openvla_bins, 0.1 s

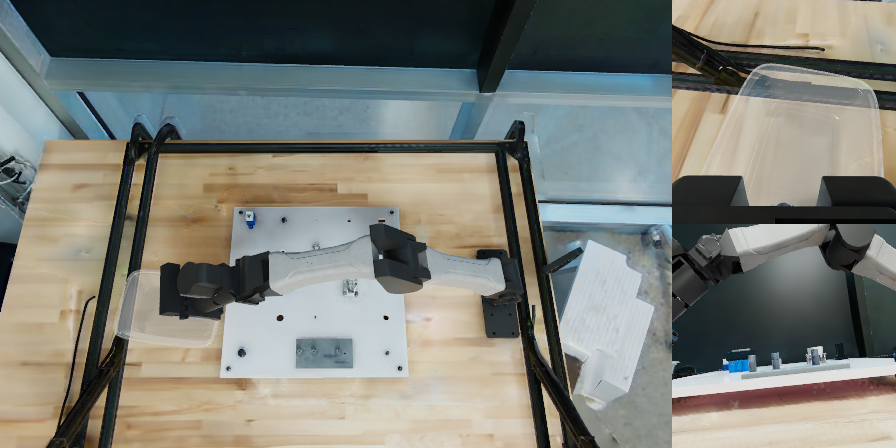R -293 182 1047, -75 34 57, -11 -91 39, 13. Camera 1086, 1 -39 -92

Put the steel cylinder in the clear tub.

128 128 128 128 128 128 98
